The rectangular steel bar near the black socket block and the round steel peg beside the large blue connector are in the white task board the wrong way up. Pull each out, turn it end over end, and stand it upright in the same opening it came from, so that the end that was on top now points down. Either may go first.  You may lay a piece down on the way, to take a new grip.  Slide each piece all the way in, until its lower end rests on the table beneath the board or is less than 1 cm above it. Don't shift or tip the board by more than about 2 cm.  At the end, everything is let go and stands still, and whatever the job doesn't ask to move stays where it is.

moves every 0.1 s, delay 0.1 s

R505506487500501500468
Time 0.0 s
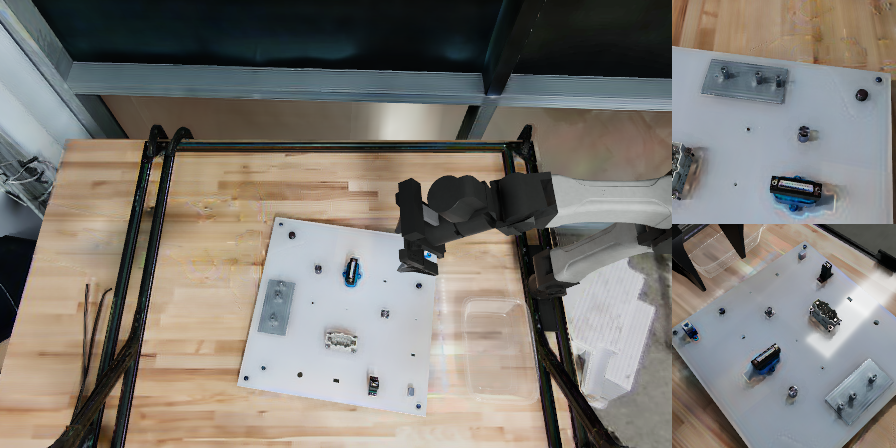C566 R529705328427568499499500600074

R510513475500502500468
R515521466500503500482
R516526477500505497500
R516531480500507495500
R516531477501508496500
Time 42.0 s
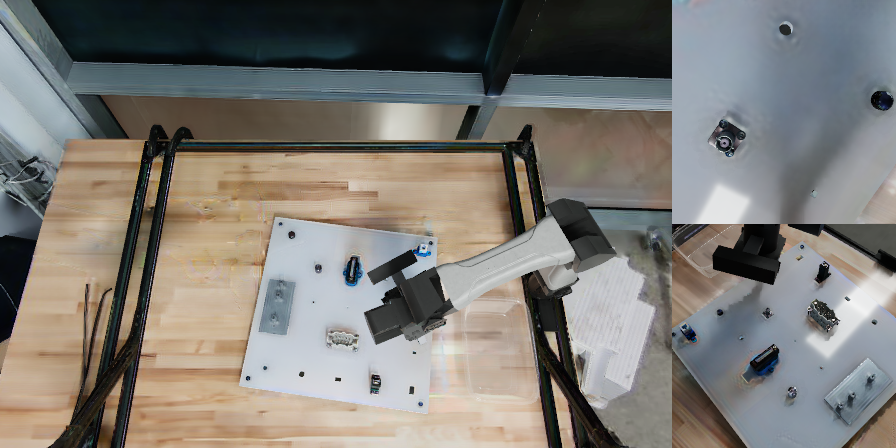C566 R541742299498596527587488548013

R494492484514479508490
R494492484514479508490
R493491484513479508490
R492491483513478509490
R491491482512478510490
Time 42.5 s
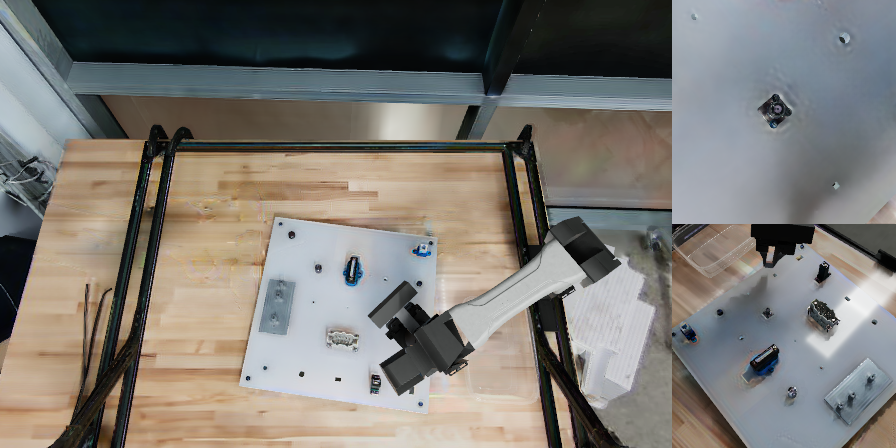C566 R542741293480588544570481569013

R492492482512478511490
R494493483512478510490
R497494485513478510490
R500496488514478509490
R501495489513478510490
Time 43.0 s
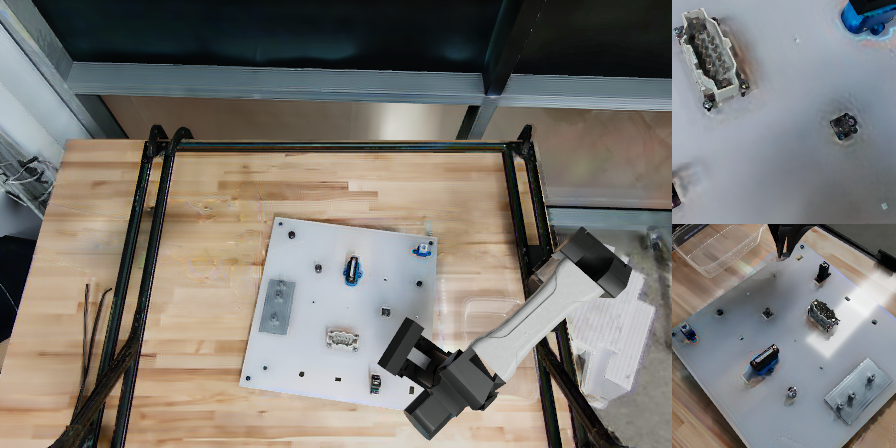C566 R539740285457578546552480583013

R501493489512478510490
R502489490512477511490
R501484489510477512490
R501481488510477513490
R502482488510477513490
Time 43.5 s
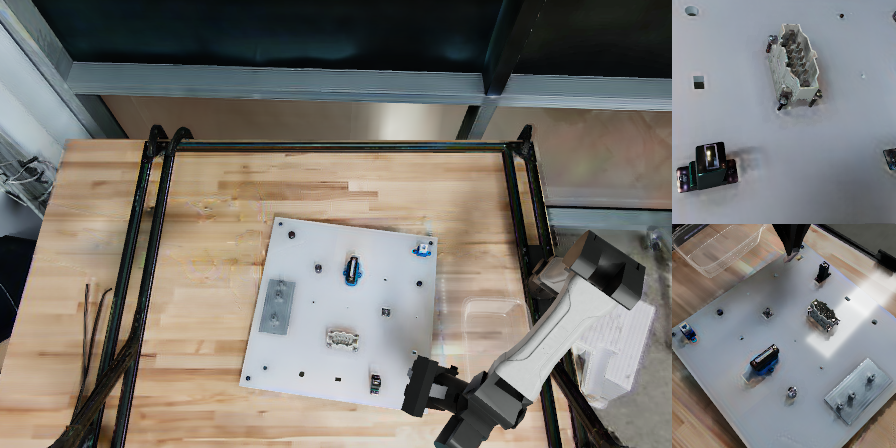C566 R538742277431562538528475593013

R503488489511481512490
R504492492511485509490
R503493493509489508490
R502493496506492506490
R502494496505495505490
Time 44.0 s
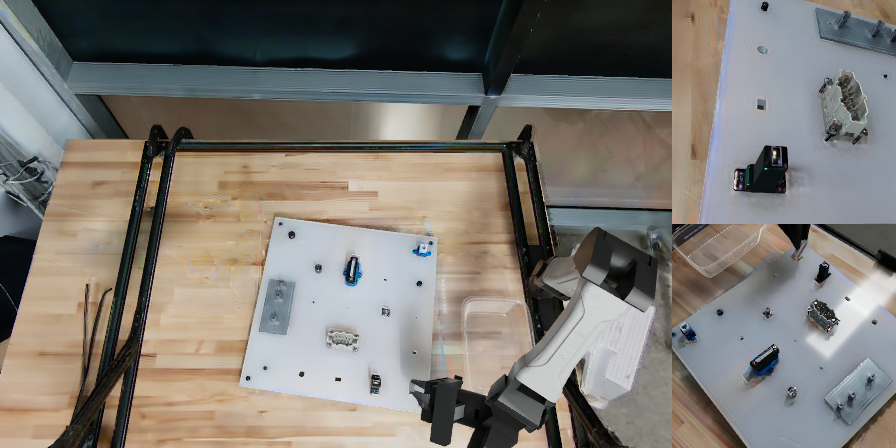C566 R537742272418550529515470594013

R502496496504496504490
R502498494503497504490
R503502494503497503490
R503505494504497502490
R503506496504498501490
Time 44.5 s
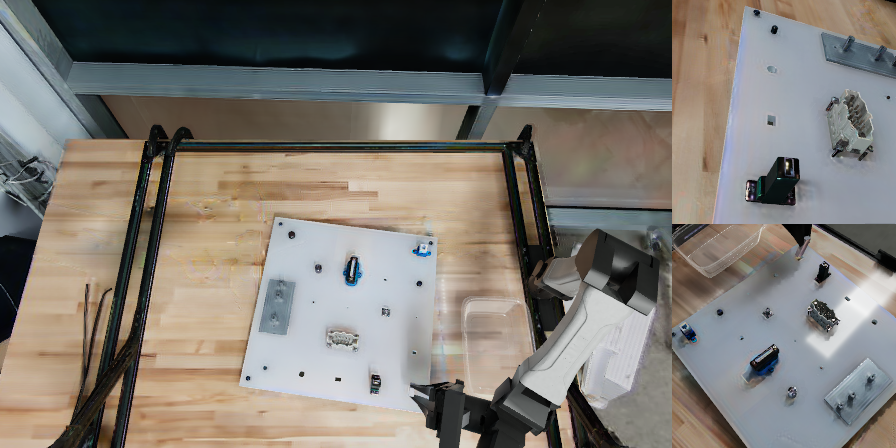C566 R537741269414543527514468594013

R504505498503498500490
R503503499
R503502499
R503502499
R504501499
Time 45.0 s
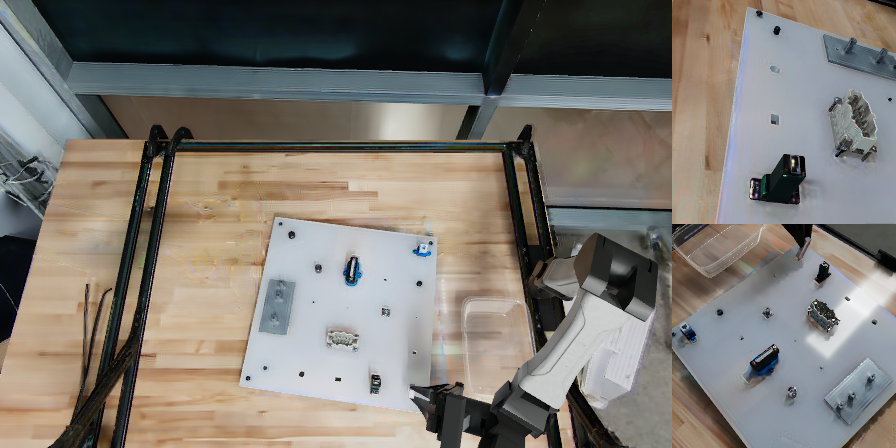C566 R537742269414542528514467593013

R503501498
R502500499
hold
hold
hold
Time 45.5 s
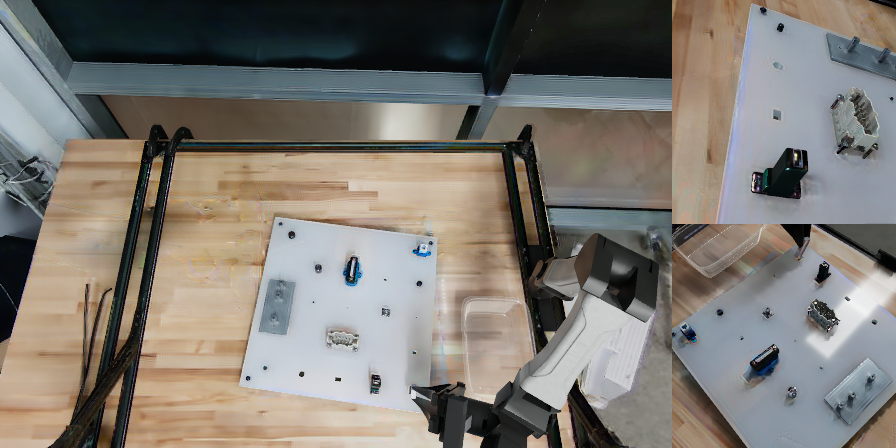C566 R538743269414543527512465593013

hold
R500502500501500499490
R501504500
R501507500502500498490
R501510501503500498490
R501510501503500498490
R501508501503500498490
R501508500
R501508500
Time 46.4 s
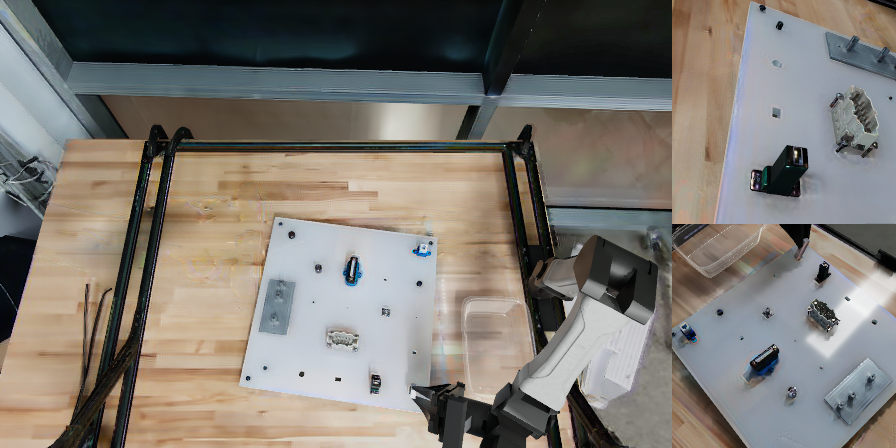C566 R538744270414542528513464592013

R501508500
R501508499
R501507499
R501507499
R501507499
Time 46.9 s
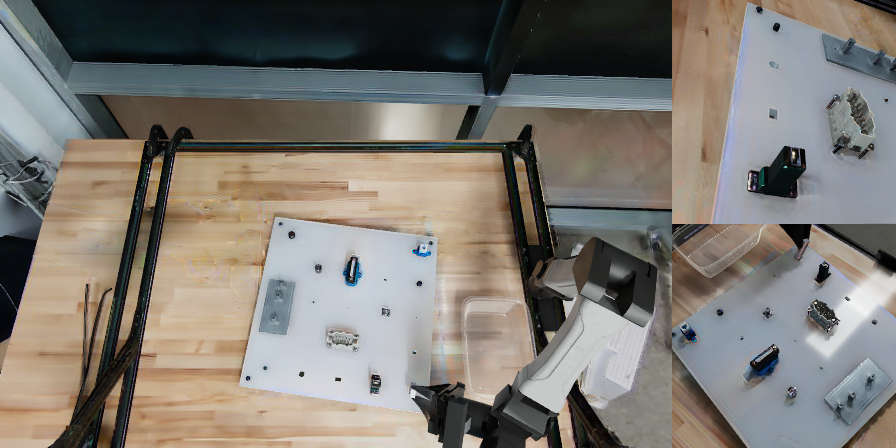C566 R538744270414541529513462592013

R501507499
R500509497499499498490
R500510496
R499510495498499498490
R499507495496500499490
R499508493495499499490
